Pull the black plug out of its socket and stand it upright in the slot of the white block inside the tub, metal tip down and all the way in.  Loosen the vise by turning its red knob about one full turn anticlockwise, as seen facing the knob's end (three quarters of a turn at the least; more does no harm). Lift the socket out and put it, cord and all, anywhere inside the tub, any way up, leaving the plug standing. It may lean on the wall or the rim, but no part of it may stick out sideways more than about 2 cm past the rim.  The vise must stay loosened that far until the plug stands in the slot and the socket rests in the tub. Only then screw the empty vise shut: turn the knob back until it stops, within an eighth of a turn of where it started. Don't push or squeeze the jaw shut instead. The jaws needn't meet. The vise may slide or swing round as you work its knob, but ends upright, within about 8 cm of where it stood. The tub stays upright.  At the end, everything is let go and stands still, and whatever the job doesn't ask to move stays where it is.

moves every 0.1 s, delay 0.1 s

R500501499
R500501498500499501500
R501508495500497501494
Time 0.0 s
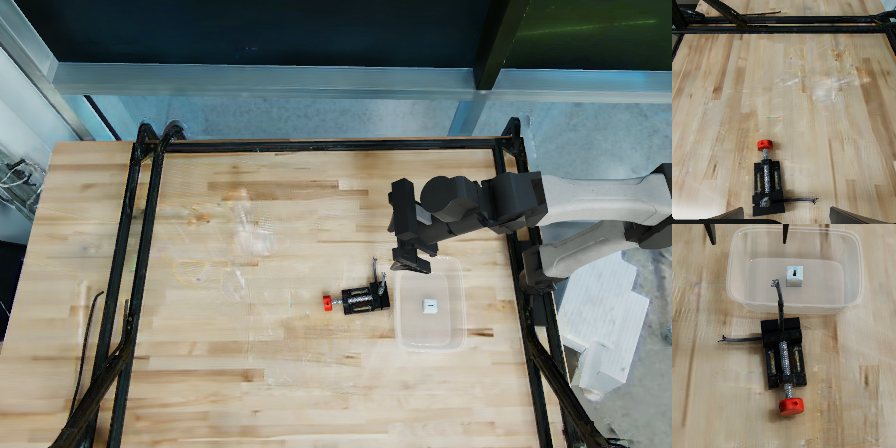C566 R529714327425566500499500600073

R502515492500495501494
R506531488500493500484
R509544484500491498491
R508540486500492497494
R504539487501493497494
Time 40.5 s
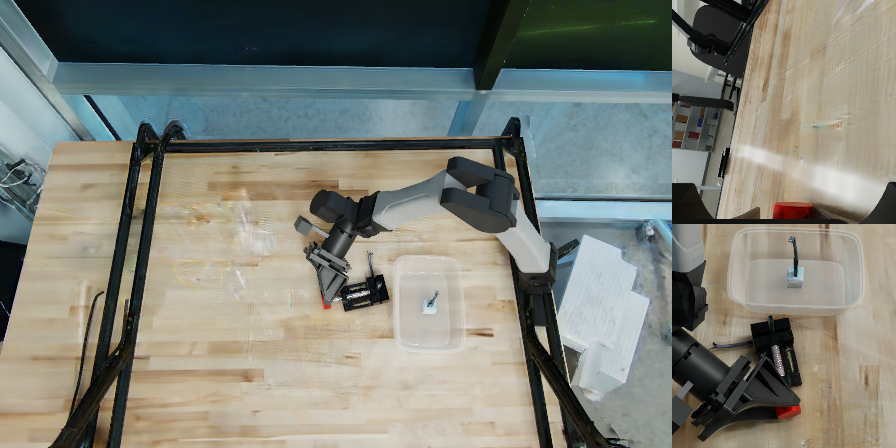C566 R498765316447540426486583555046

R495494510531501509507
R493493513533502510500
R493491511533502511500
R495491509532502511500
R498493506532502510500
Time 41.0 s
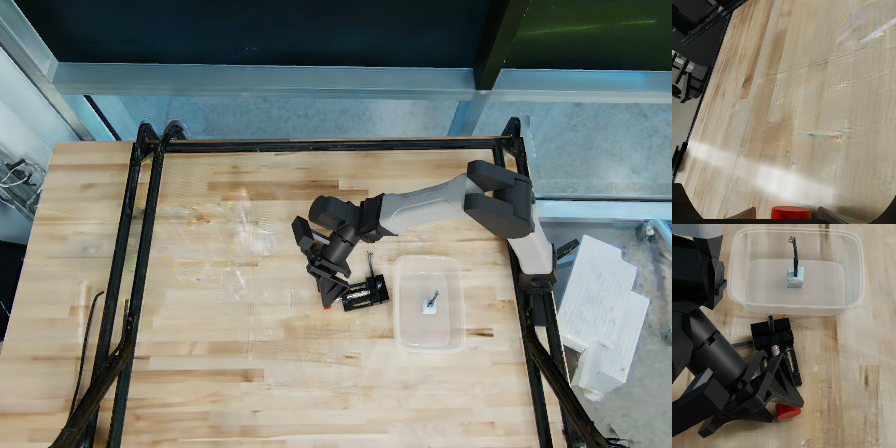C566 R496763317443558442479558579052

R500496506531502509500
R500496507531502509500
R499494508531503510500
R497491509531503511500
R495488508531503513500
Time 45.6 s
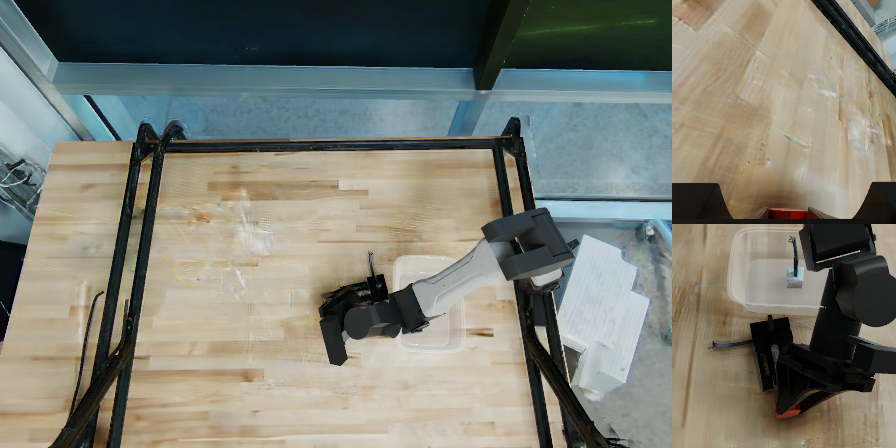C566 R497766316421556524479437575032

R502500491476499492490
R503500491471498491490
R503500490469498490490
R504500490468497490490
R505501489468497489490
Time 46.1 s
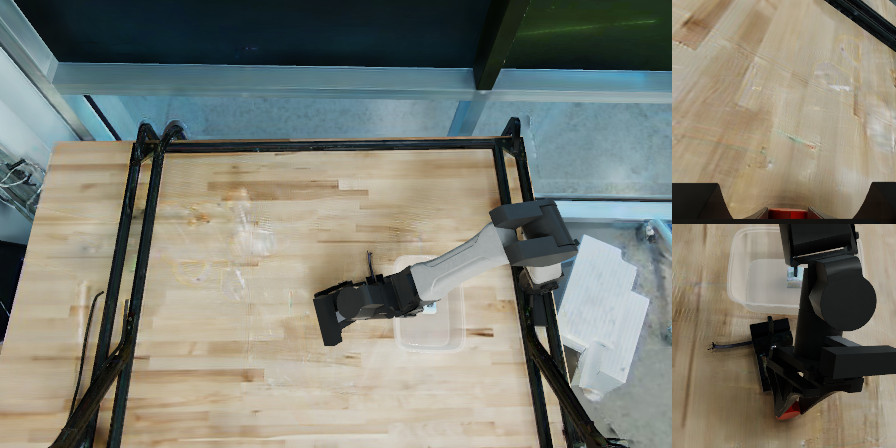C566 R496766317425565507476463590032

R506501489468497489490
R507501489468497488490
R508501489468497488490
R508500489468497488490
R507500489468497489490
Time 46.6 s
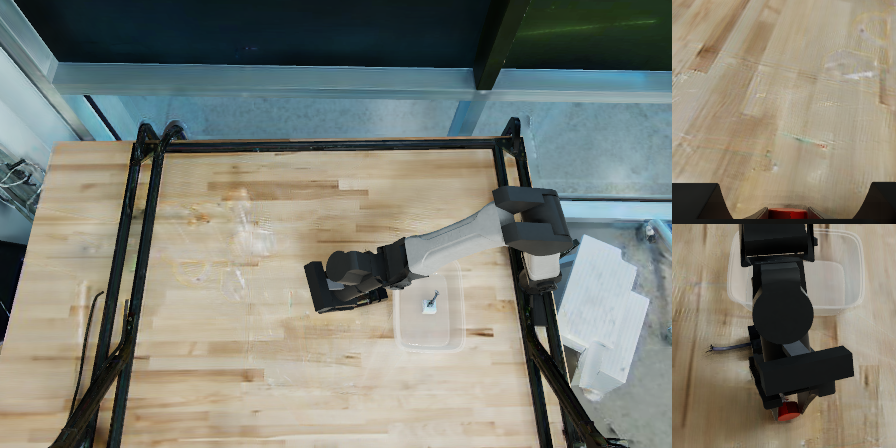C566 R496766317431570483474498597032

R505500489468497489490
R505499489468497489490
R505499490468497489490
R504498490468497490490
R504497490468497490490
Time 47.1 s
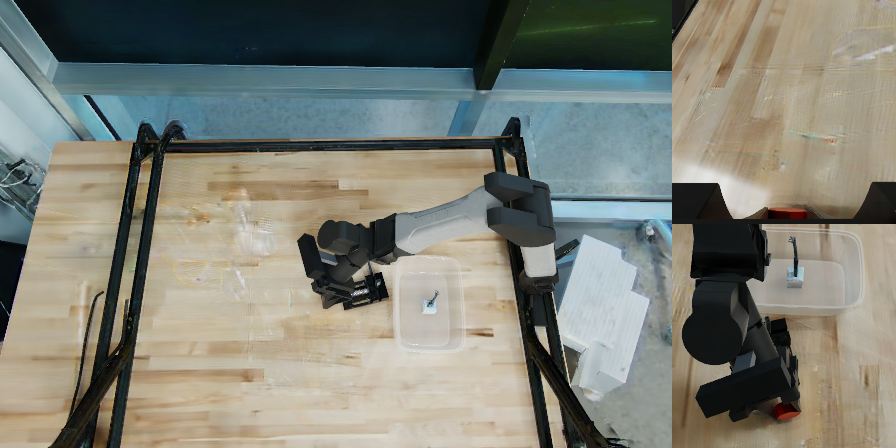C566 R496766317437567461475531592032

R504497491469497490490
R503497492469497491490
R503496492469497491490
R503496493469497491490
R503496493470497491490
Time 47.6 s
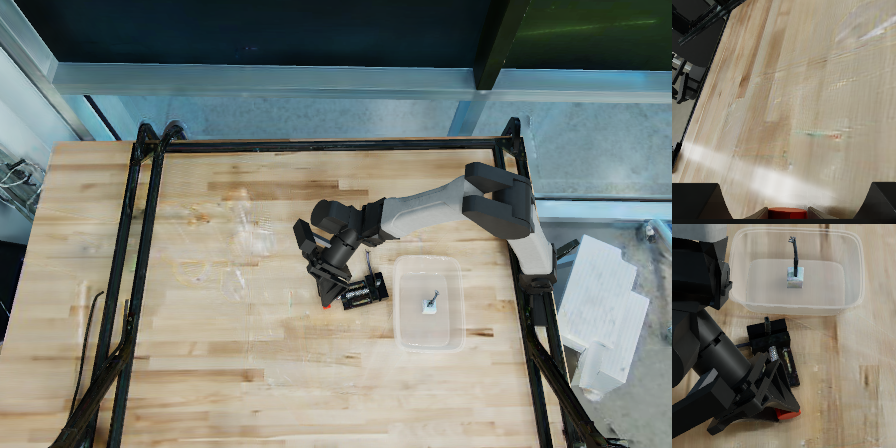C566 R496766316443555439479563575032

R502496494470497491490
R503497495474498492490
R503498496478498493490
R502499497485499495490
R502499497490499496490
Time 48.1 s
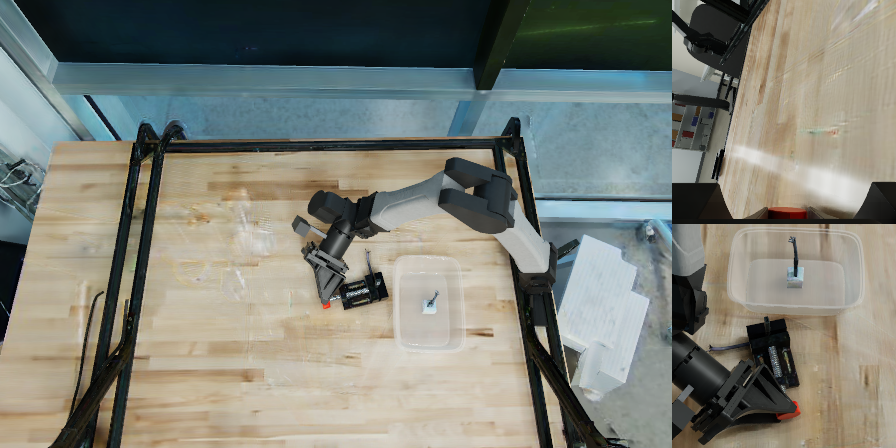C566 R496766316446539425485583554032

R503500497493498497490
R503500497495498497490
R503500497495498497490
R503500497495498497490
R503500497496498498490
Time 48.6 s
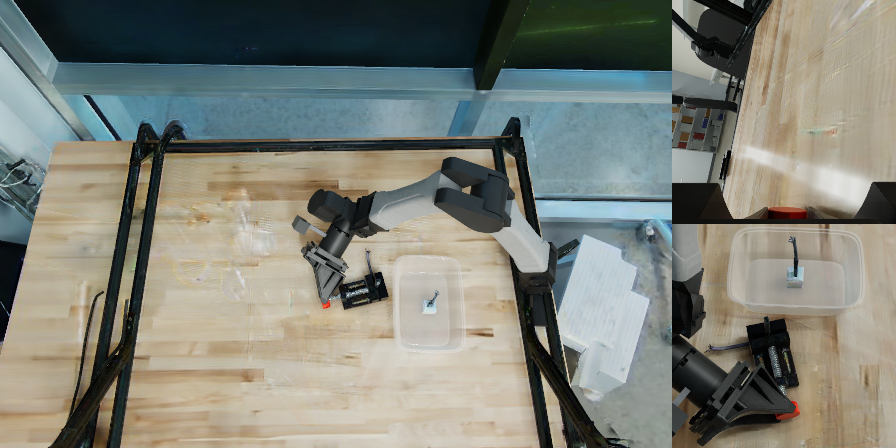C566 R496766317446536424486585550032

R503500497497499498490
R503500497
R502500497
R502500497
R502501497
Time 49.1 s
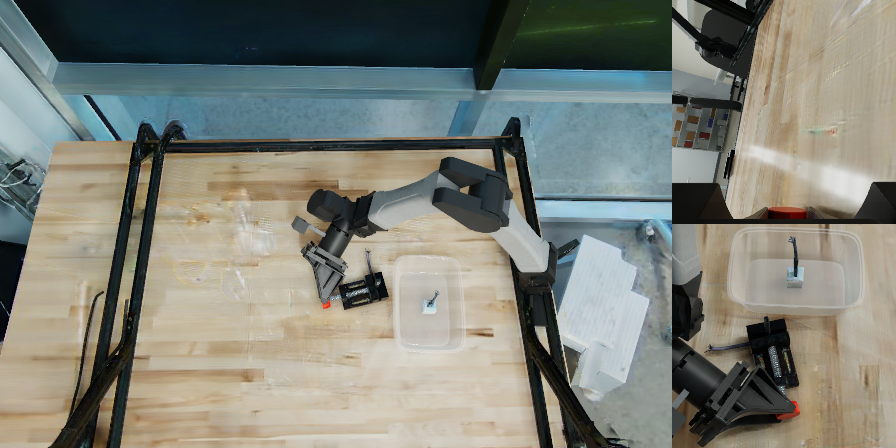C566 R496766316447535423486587548032

R502500498499500499514
R502500498500500499511
R502500499501500499509
R501504501504501499500
R500503504508501500500
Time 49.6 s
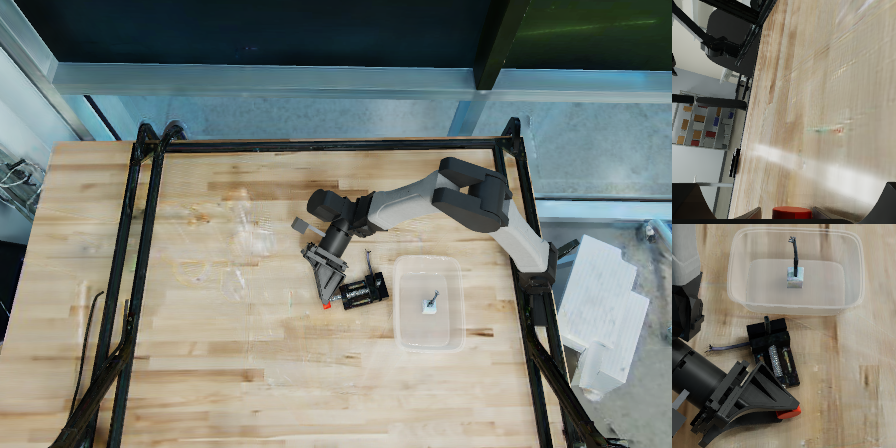C566 R497765315448533421487588546042

R499501507513501502500
R499498511519501504506
R499495515525502505506
R500489518529503507506
R501485523532505508500
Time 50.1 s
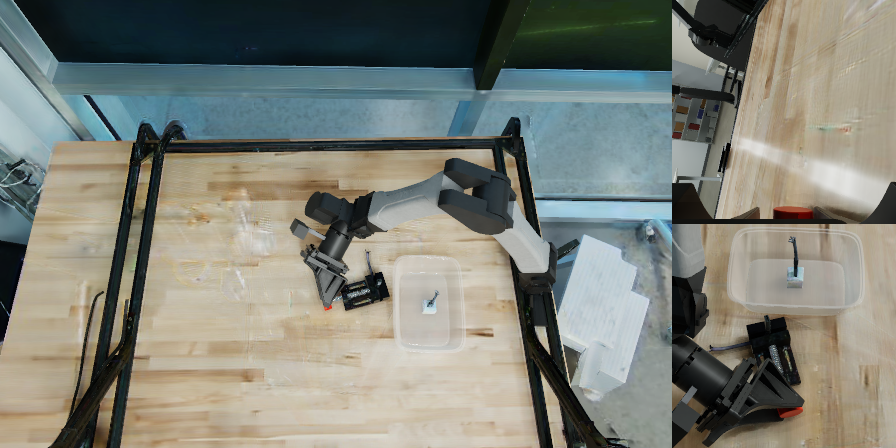C566 R497765315450541424483582555046

R506477524533505510500
R511471523534505513500
R518469519534504513500
R522469518534504513500
R524471519534504513500
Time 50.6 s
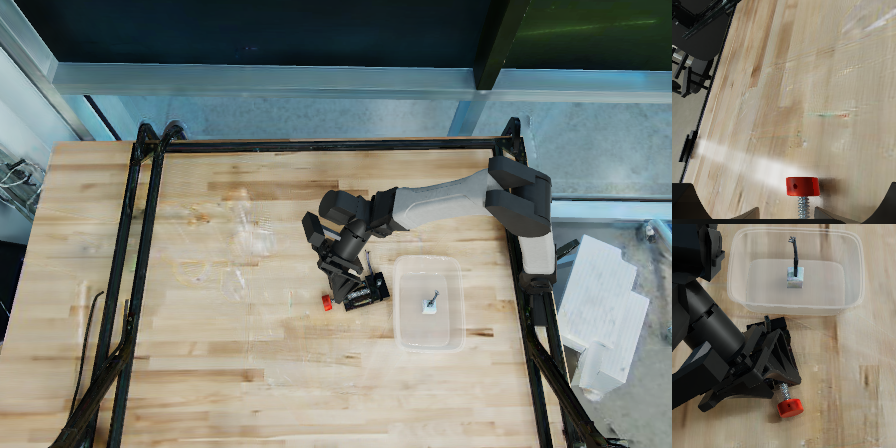C566 R504758317445560442480558579046

R525472520534505513500
R525477523533504514500
R524481524533503515500
R522490525530502514493
R518495525527502513493
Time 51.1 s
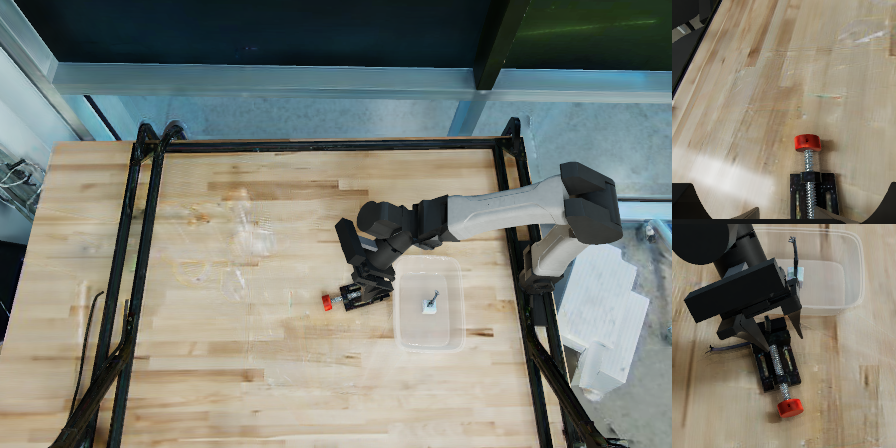C566 R519751318438571466475523594045

R509495523521502512495
R501495521517502512500
R495493518513502512500
R493493515510501511500
R492492513509501511500
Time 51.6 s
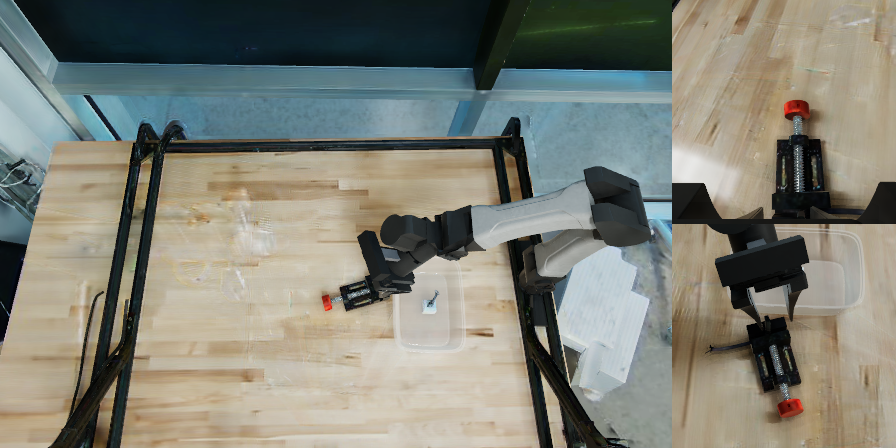C566 R526755321437574476473508596040

R490488512507501511500
R490489511506501510494
R489489510505501510494
R490491509505502510500
R491491510505502509500
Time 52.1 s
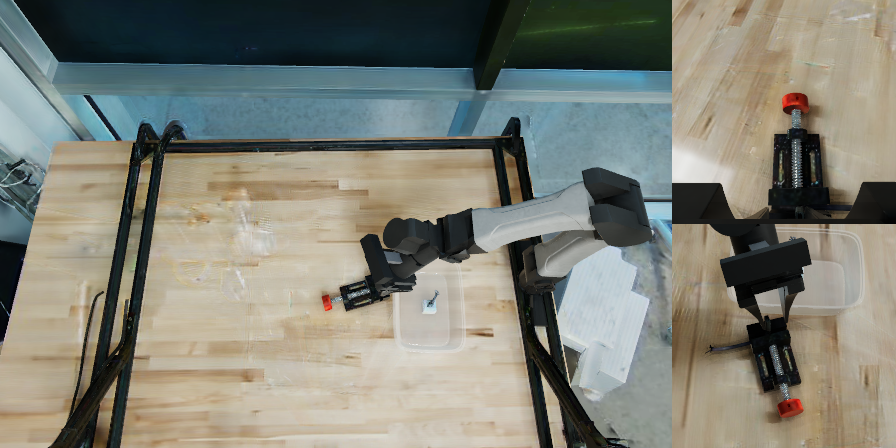C566 R527758321437574478473506596033

R491490510505502508500
R489487510504502509500
R489486510504502509500
R489486510504502509500
R490487510504502508500
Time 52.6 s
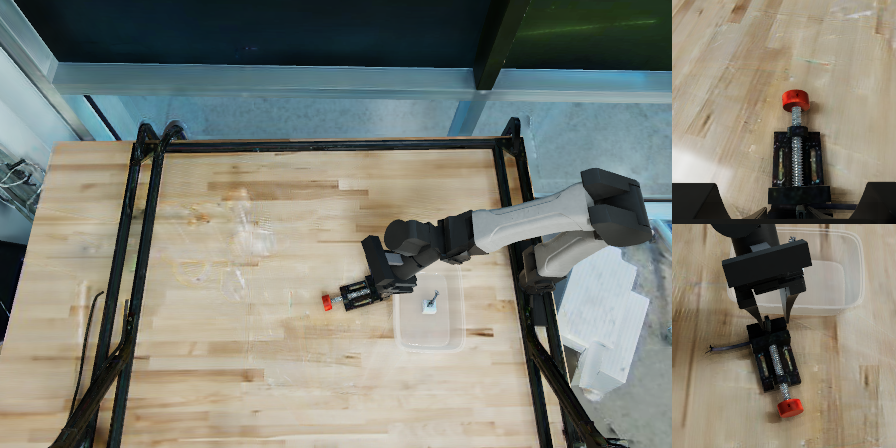C566 R527758321437574478473505596033

R490487510504502508500
R491488509504501507500
R493490506503501506500
R496495504502500503500
R499499503
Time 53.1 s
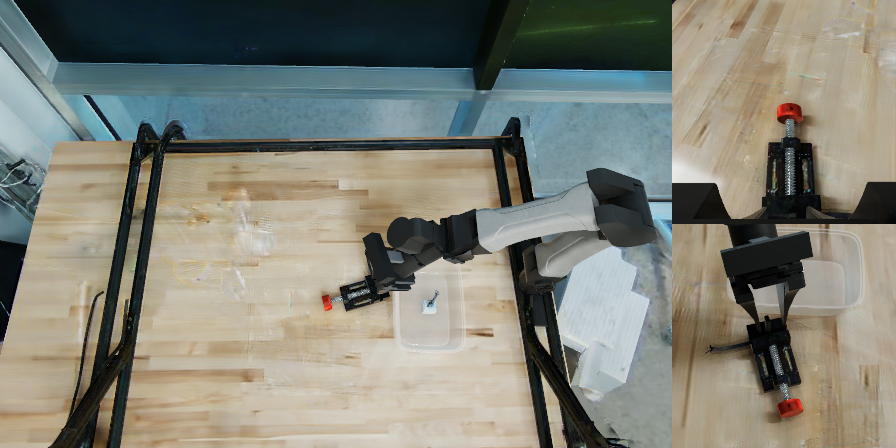C566 R525755322432570480472500596033

R501502501
R502502501
R502502500
R502502500
R502502499
R502502499
R501502499
R502502499
R501502500
R501502500
R501501500
R501501500
hold
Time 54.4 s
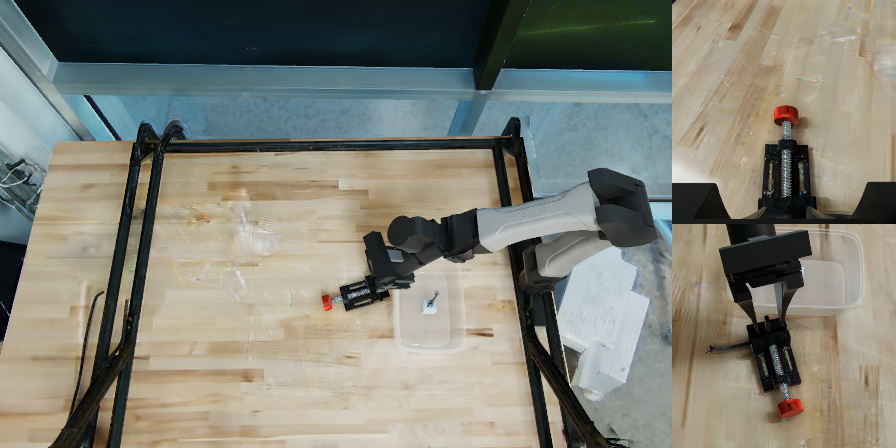C566 R524755323431570481473499596033

hold
hold
hold
R499500500500501500466
R499500500500501500466
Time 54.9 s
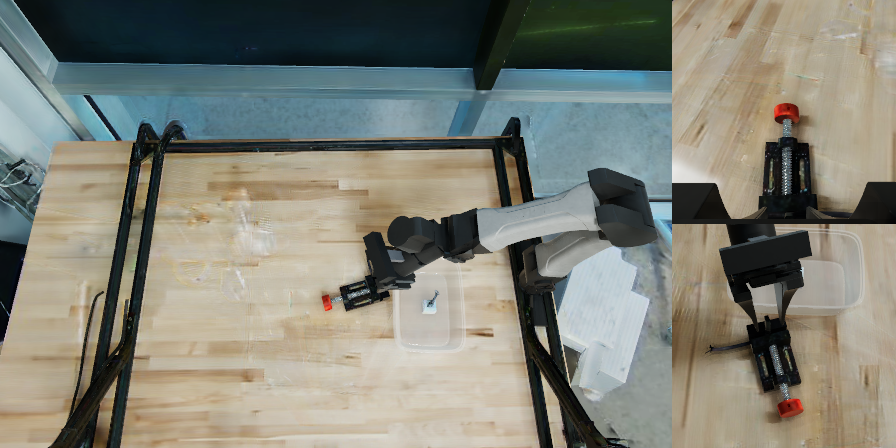C566 R525755323432570481473500596020

R499500500500500501480
R499500499500500500495
R499500499500500501495
R499500499500500500495
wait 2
R498498500
R498497500
R497492500
R496487500
R495479500
R494472500
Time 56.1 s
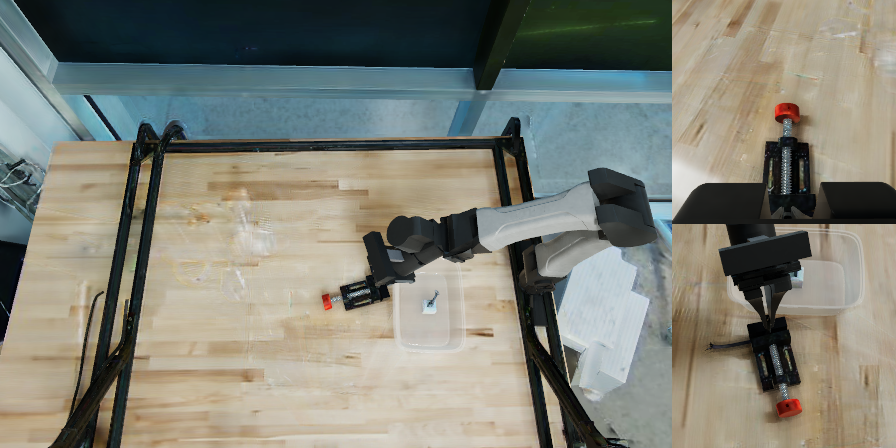C566 R525754323433572481473500596005

R494462500
R495454500500500503495
R498450497501500502495
R503450493502500500495
R514466487505499492495
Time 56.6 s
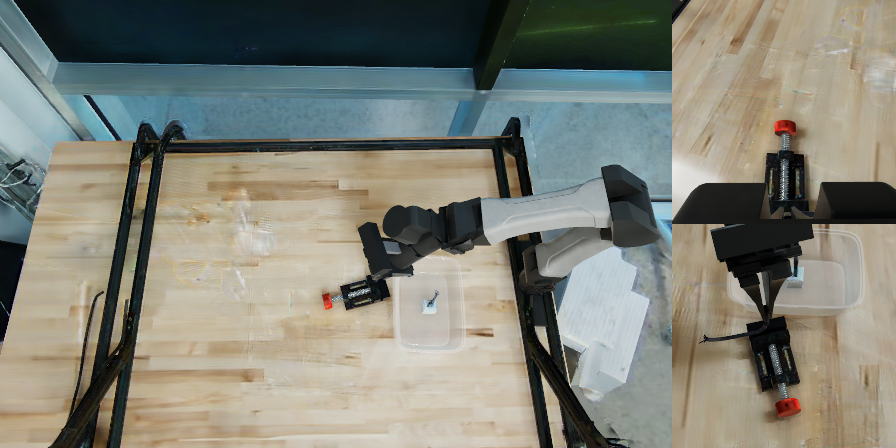C566 R522743323433572482473499596005

R524482480507499485495
R532497476509499478495
R536509475511500474495
R538515477512501472495
R538515480513502473495
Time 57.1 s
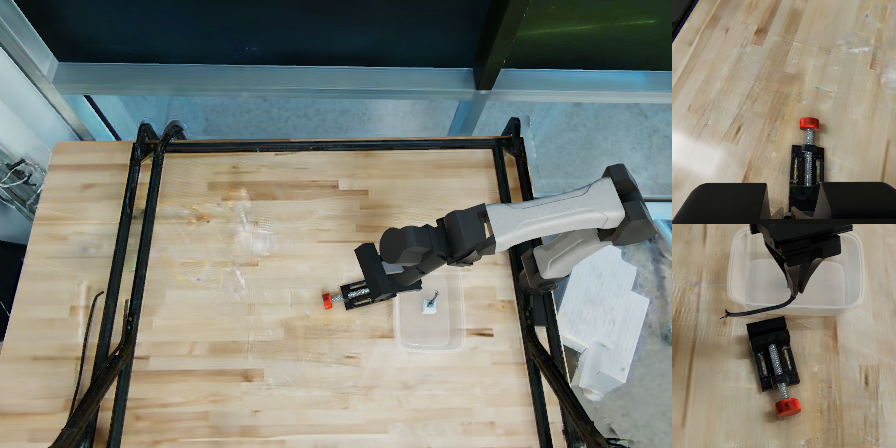C566 R529737311449585486467496594005

R530508489510503480495
R525504493509504484495
R521501494508503486495
R518501493507502487495
R515501491506501489495
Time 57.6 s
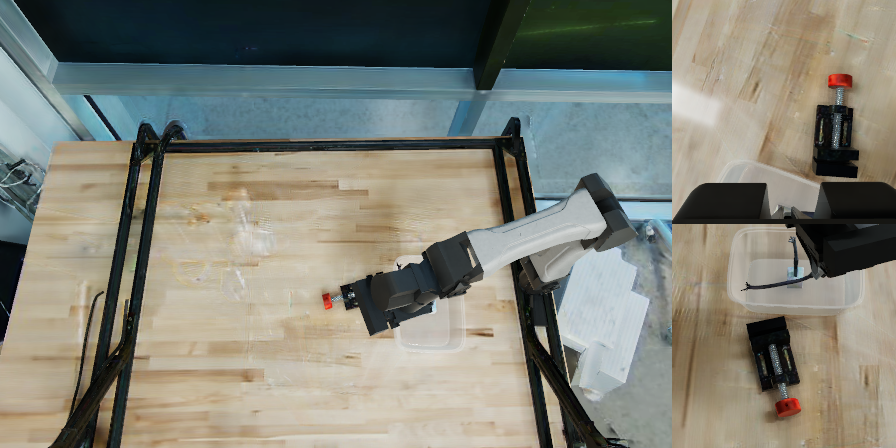C566 R536740306468595495467493594005

R513499494504501492495
R510498496504501494495
R508497496503501495495
R507498494503501495495
R507499493503500495495
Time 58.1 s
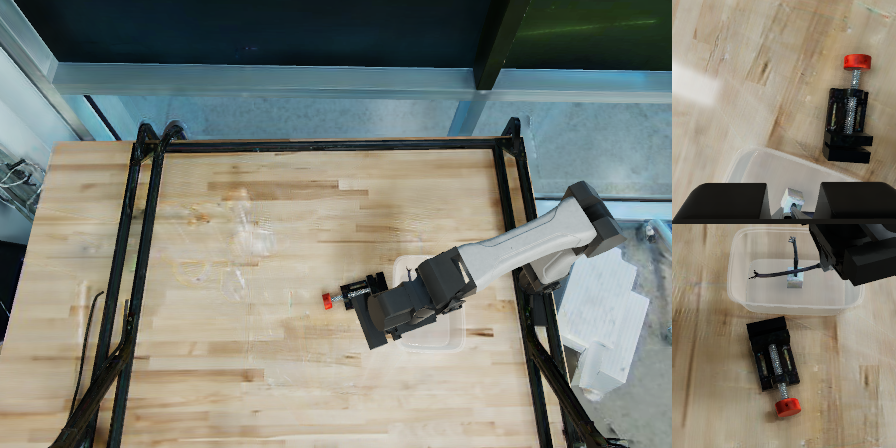C566 R540741303478598500466492594005

R506498494503500496495
R505498496502500497495
R504497497
R502497498
R500497498
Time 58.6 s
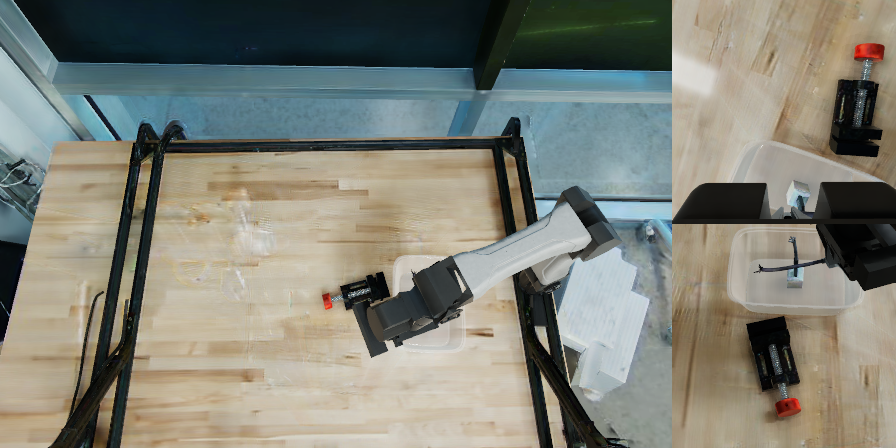C566 R542741302483599502466492594005

R500497498
R499497498
R499496498
R499497498
R500498499
hold
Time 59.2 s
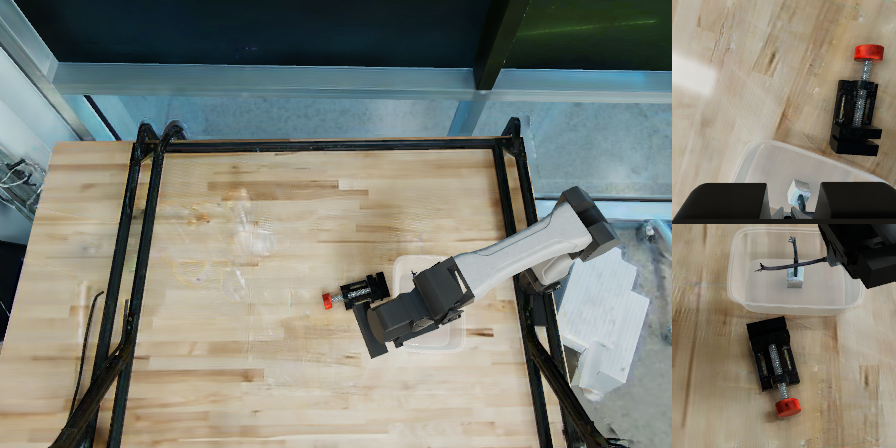C566 R542741301483598503466492594005

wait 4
R499501499
R498503499
R496509498
R494515498499500501495
R494526498
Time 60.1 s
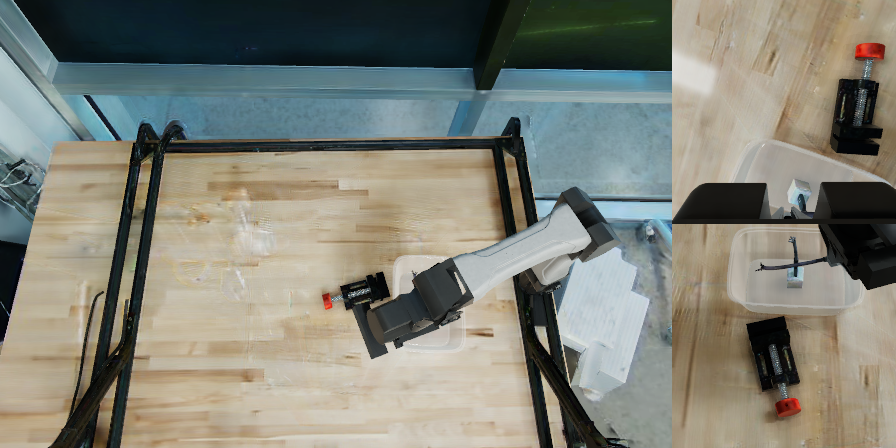C566 R542741301483599503466491594005

R495533498499501502495
R497529499
R496527499
R495523499
R497523499
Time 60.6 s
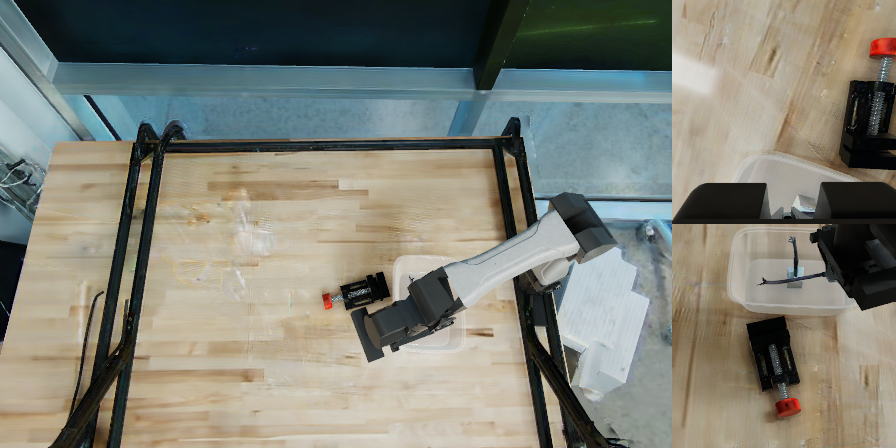C566 R542750301483599503466491594005

R498520500500500501495
R498517500
R499515500
R501515501
R502515501500500499495
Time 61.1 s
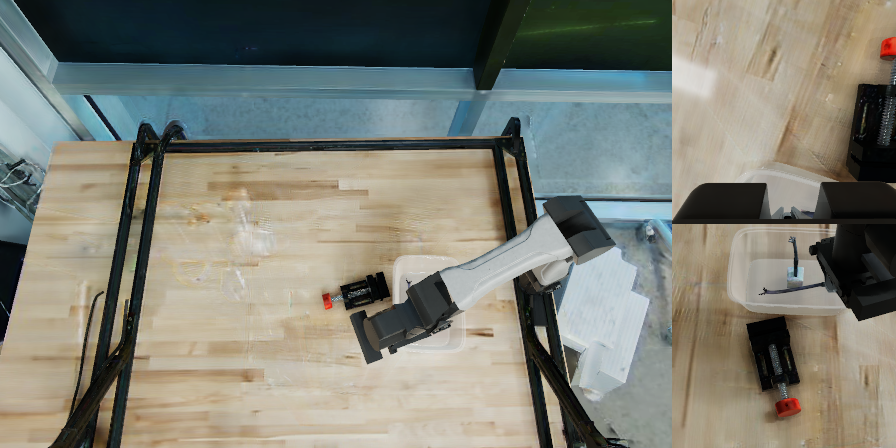C566 R541755301482598503466491594005

R502514501
R502514501
R503512501
R503509501
R502507501
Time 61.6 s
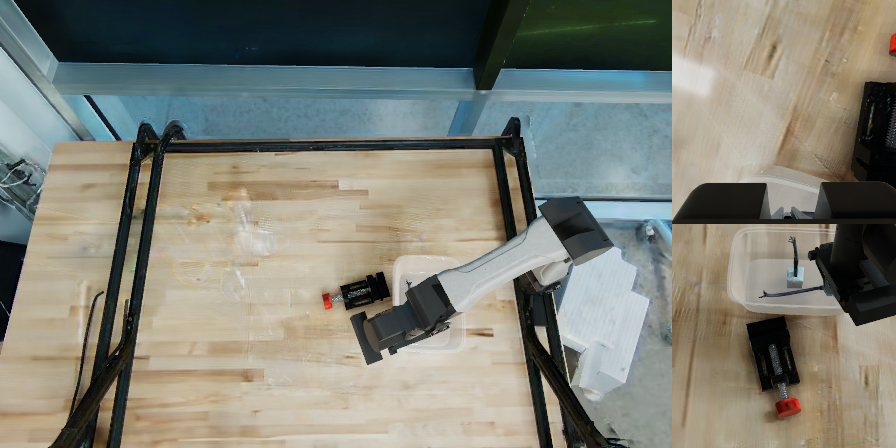C566 R542758301483598503466491594005

R501507501
R502507501
R502507501
R503505501
R501503501
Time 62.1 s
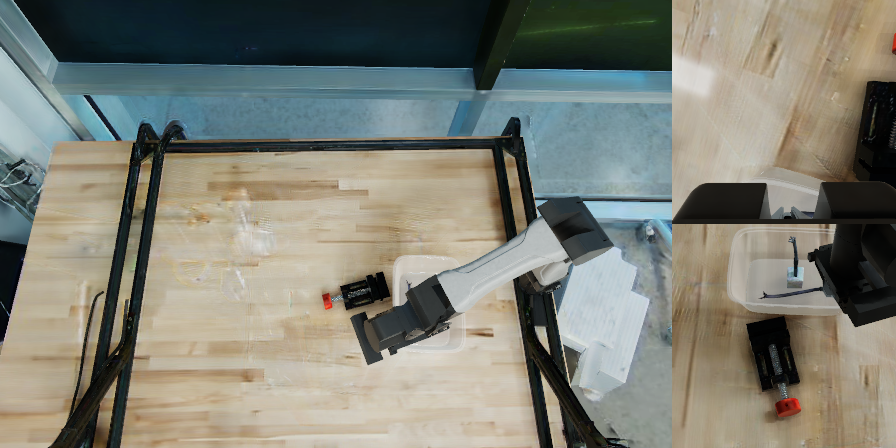C566 R542759301483598503466491594005

hold
hold
hold
hold
hold
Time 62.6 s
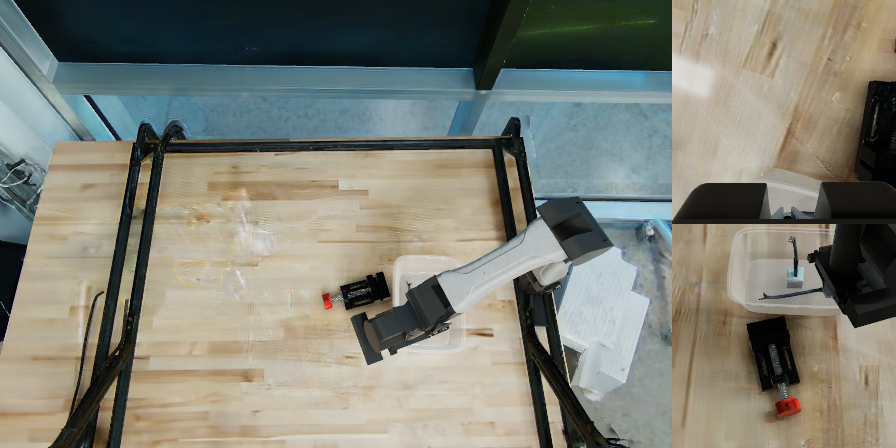C566 R542760301483598503466491594005

R501500500500500499521
R501500499500500499521
R501500499500500499519
hold
hold
hold
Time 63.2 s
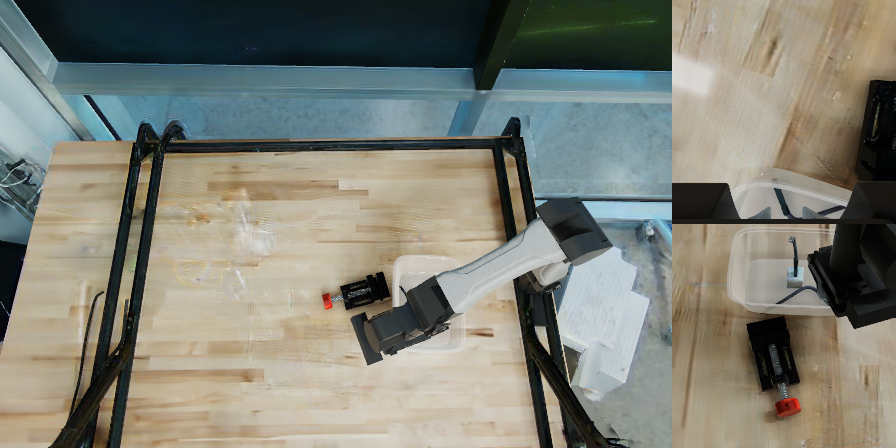C566 R542760301483599503466491594026

hold
hold
R499498500
R499498500
R499494500
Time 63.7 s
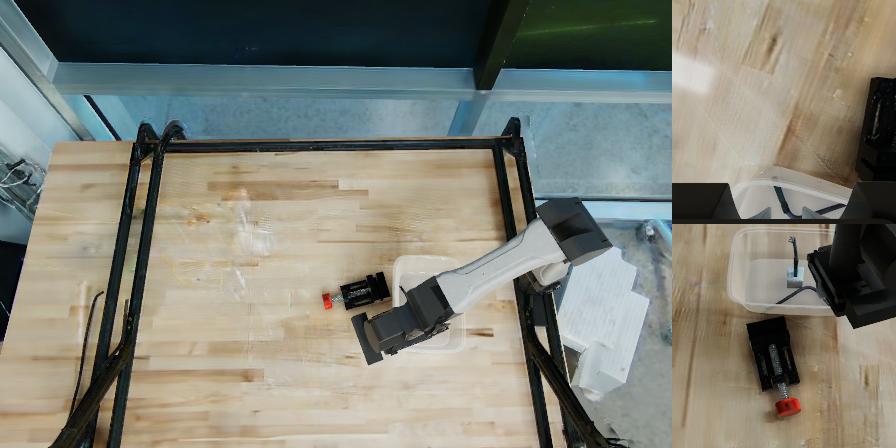C566 R543760301484599504466491594026

R499491500
R499482500500500500500
R499473500499499500500
R490466500495499503500
R484464501492499505500
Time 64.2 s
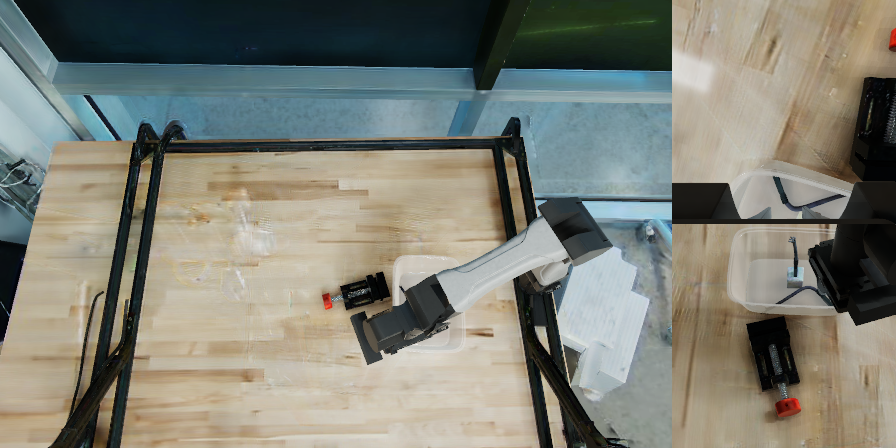C566 R542756301485599504466491594026

R473472507487500508508
R465479511483500510508
R471485509485499510505
R465489508484498512506
R460490507483498514506
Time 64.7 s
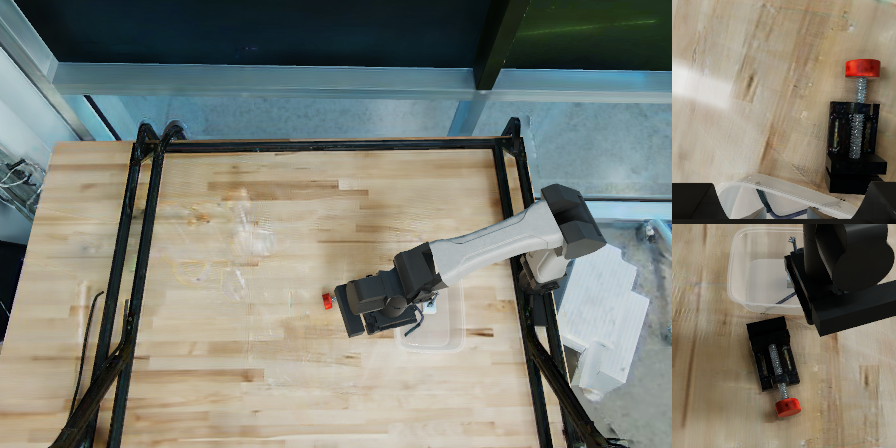C566 R532751307480597490472504596036

R459491506483499514500
R454493511483500514506
R452497512482500514506
R457499509483499512500
R457501509482500513506
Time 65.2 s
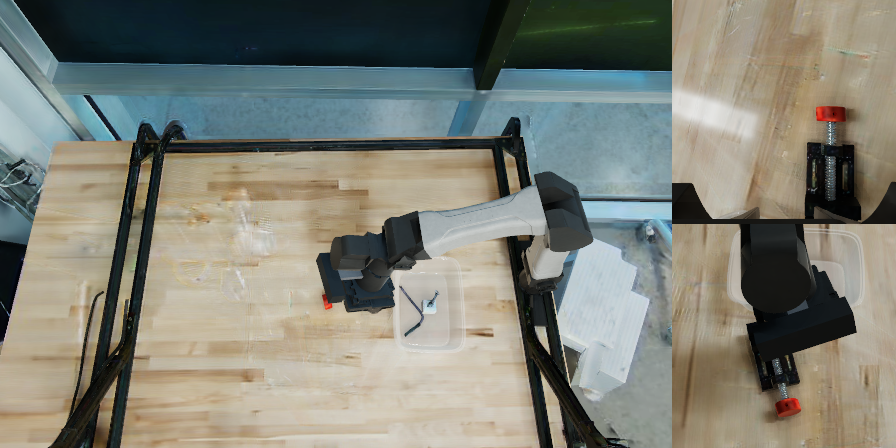C566 R520750313468591474475519595046

R455501508481501514506
R458499506483501513505
R456504505482502515500
R457506502482502515500
R464505499484501514500
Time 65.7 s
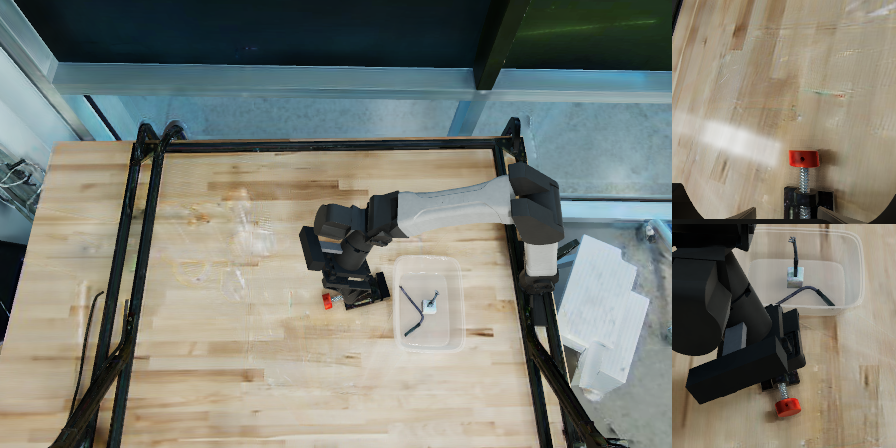C566 R507755318457580458477535591052

R473511496484501510500
R481513494484501507500
R487516493484501505500
R492512494488501503500
R495510495488501502490
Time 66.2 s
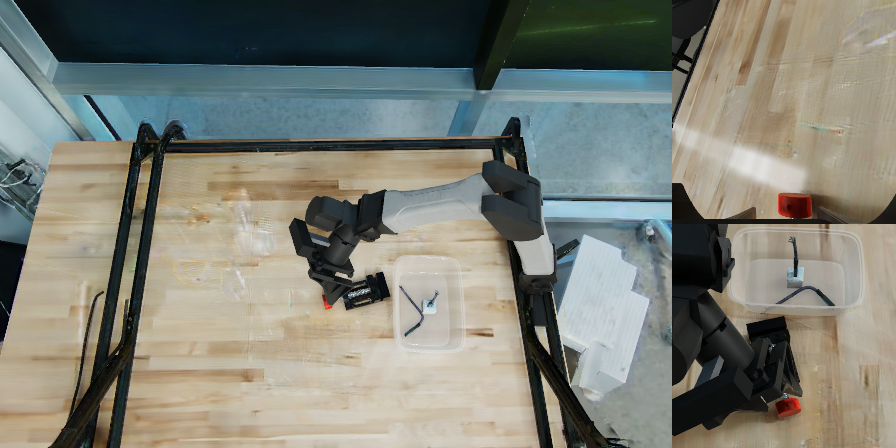C566 R498761318449566445476550583052

R496507495489500501490
R497508496488500500494
R500509497490500499500
R501509497492500499500
R501507496493500500500
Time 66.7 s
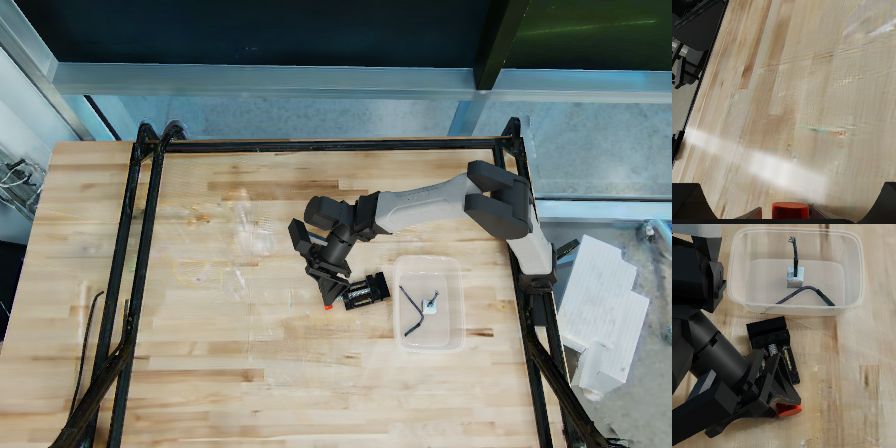C566 R497764317449560439478560577042

R502506496495500500500
R503508496497500500500
R503507497
R503506498
R502505498
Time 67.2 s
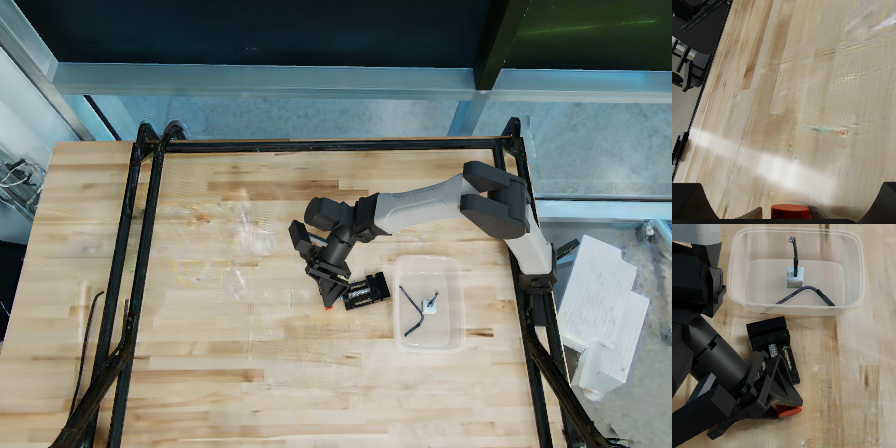C566 R497765316449559437478562576042

R502505498
R503505498
R503505499
R503504499
R501502499
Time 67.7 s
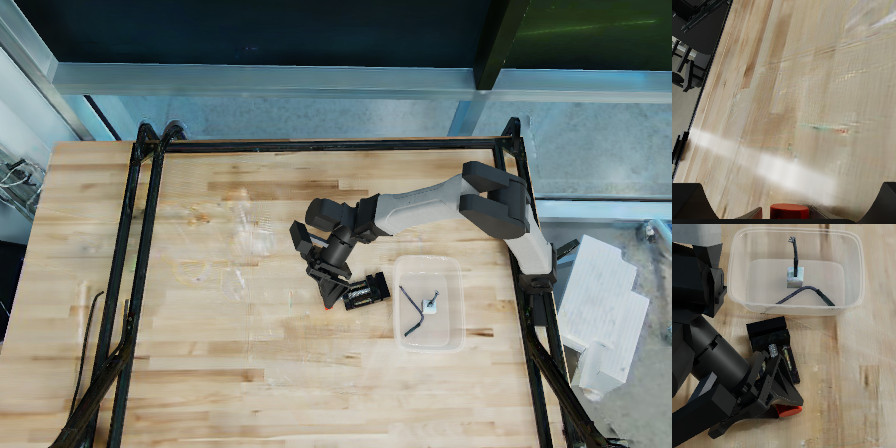C566 R498766316449558437478562575042

hold
hold
hold
hold
hold
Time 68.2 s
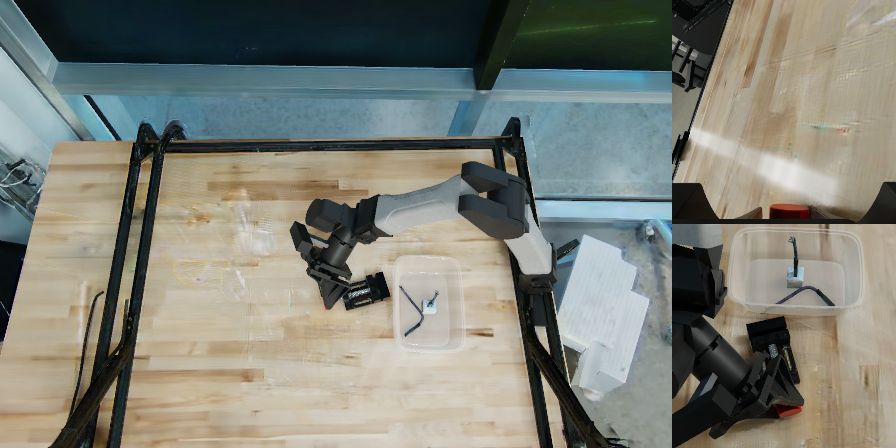C566 R498766316449558436477562575042

R501500500500500499476
R501500500500500499476
R500500500500500500486
R500499500500500500487
R500500501500500500487
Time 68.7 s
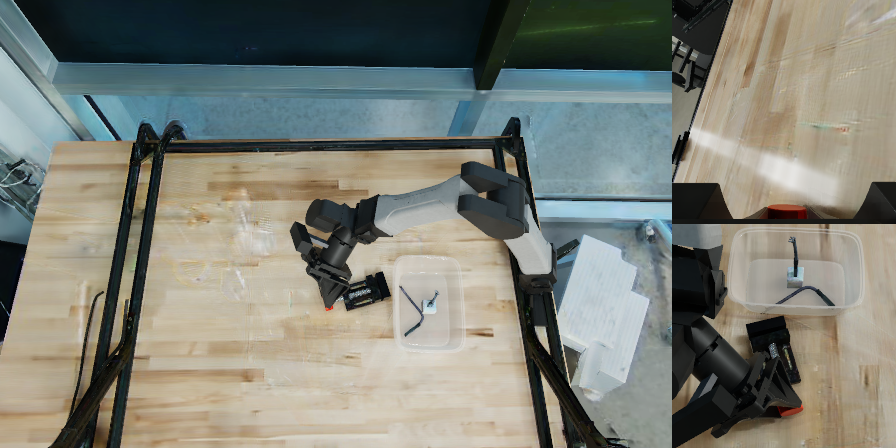C566 R498766315449558436478563575032

R500500500500500500487
R500499501501500500490
R500499502502500501490
R499500503507500502490
R499500504510500503490
R498500506518501506490
R497499508524501508490
R497499508530501510490
R496499510532501511490
R496498510532502511490
R496498510532502511490
